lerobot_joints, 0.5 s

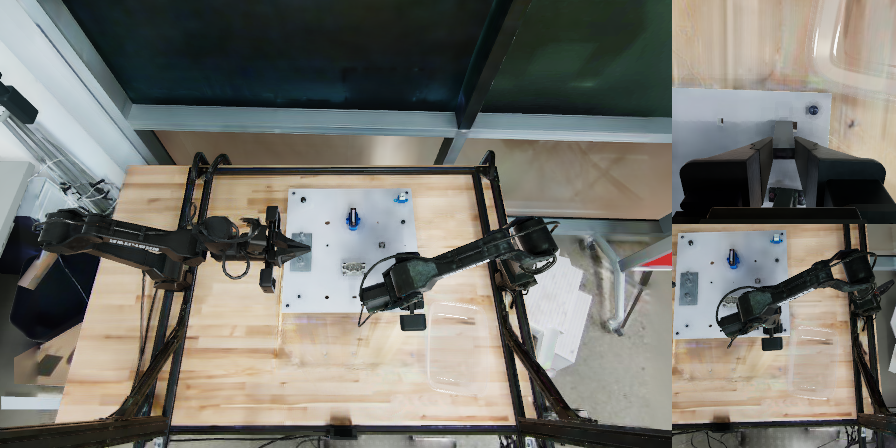R joints 15 108 79 -75 7 14, 282 52 81, -20 -17 -96, -4 99 -17, 16. Camera 477 301 1030, 0 -43 -90, -100 0 0
{"j1.pos": 14.6, "j2.pos": 107.9, "j3.pos": 79.1, "j4.pos": -74.9, "j5.pos": 6.8, "j6.pos": 14.4, "grip.pos": 20}

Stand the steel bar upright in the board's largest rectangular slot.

{"j1.pos": 14.6, "j2.pos": 108.4, "j3.pos": 77.6, "j4.pos": -72.8, "j5.pos": 7.0, "j6.pos": 13.9, "grip.pos": 0}
